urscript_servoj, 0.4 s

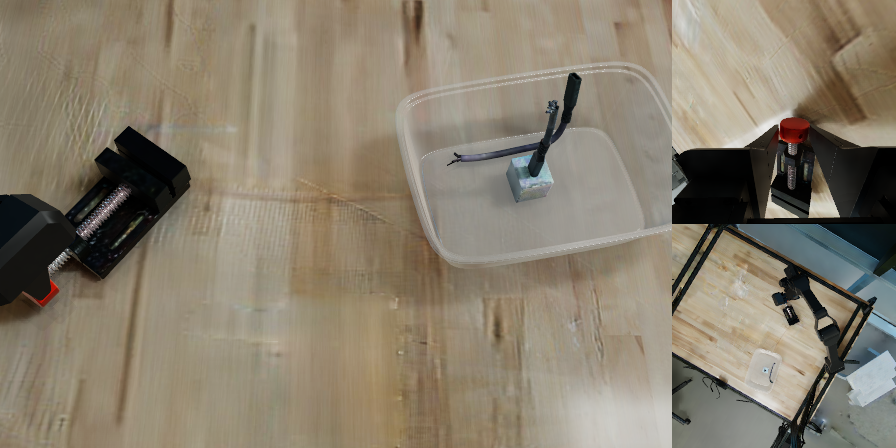R joints -34 127 96 -58 -23 3, 388 -180 32, 24 31 -92, -55 -74 -39, 32. Camera 615 33 552, -46 1 -89, 0 100 2
servoj([-0.5929, 2.2104, 1.6716, -1.0109, -0.4032, 0.0506])
rq_move(159)

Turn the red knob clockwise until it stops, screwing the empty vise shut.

servoj([-0.4535, 2.2276, 1.7530, -1.0861, -0.0631, 0.1976])
rq_move(174)
